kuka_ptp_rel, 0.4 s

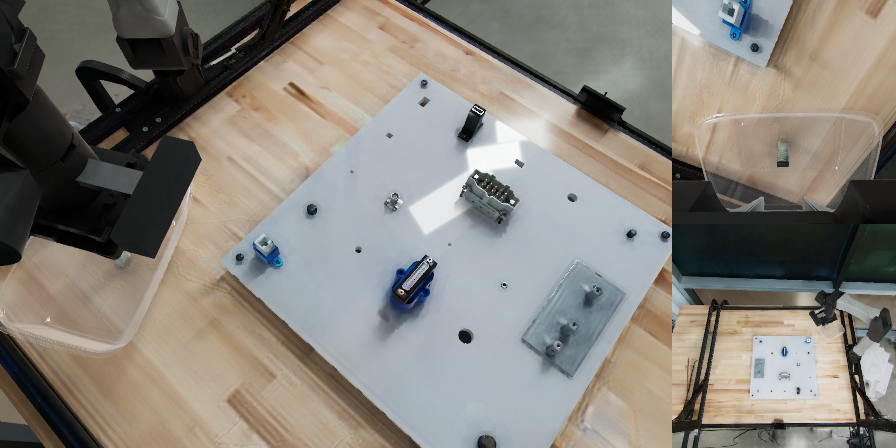R joints -47 92 75 -74 0 -73, 150 -223 116, -1 1 -100, 44 -90 -1, 38. Camera 487 -211 534, -30 33 -89, 74 67 0

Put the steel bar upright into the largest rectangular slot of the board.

PTP_REL {A1 0.15, A2 0.89, A3 -6.19, A4 6.90, A5 -0.04, A6 -0.44}
GRIP(37.6)
